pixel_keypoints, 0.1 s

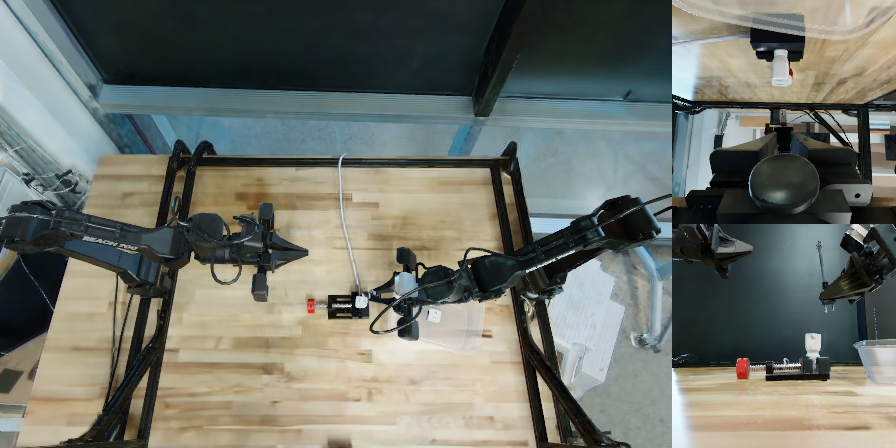R 84 156 917, -87 16 46, -5 92 -40, 13. Camera 1039, 0 -42 -91

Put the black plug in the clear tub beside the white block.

R605602484554606498554620504
